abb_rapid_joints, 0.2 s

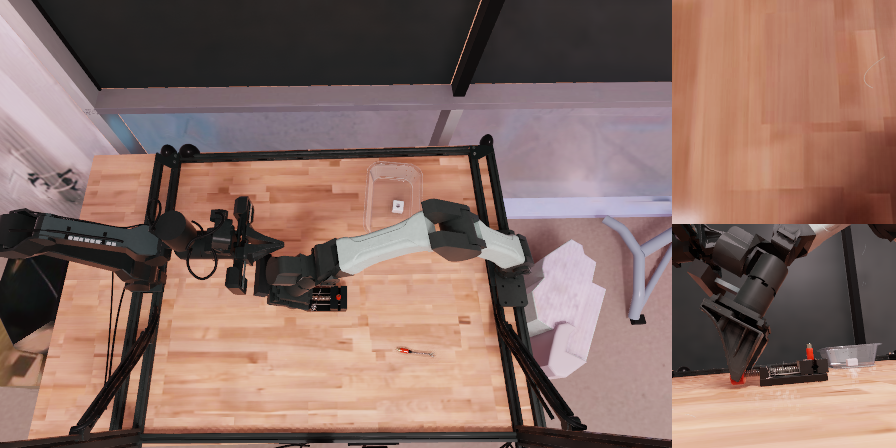R joints 6 135 103 -27 -1 9, 535 69 20, 53 7 -85, -1 -100 -9, 41. Camera 439 315 1065, -1 -39 -92, -100 2 0
MoveAbsJ [6.3,134.8,103.4,-26.5,-1.1,8.5], vmax, fine, tool0;
g_MoveTo 41.1;

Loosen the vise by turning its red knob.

MoveAbsJ [11.3,135.5,107.9,-31.9,16.6,4.7], vmax, fine, tool0;
g_MoveTo 40.8;
